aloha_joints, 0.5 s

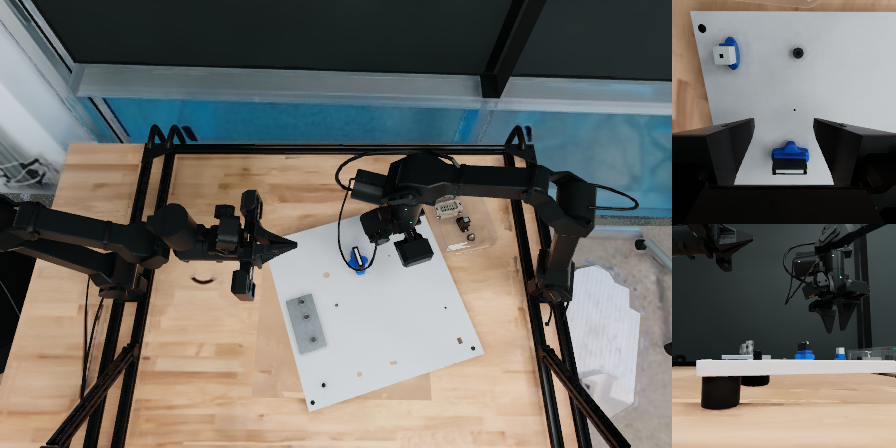R joints -15 107 87 -71 0 -33, 331 -90 111, -1 -1 -100, -32 95 -1, 54. Camera 460 311 1030, 1 -42 -91, -100 -1 0
[-0.259, 1.863, 1.519, -1.236, 0.008, -0.581, 0.67]

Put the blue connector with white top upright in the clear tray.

[-0.172, 2.049, 1.748, -1.285, 0.005, -0.486, 0.86]
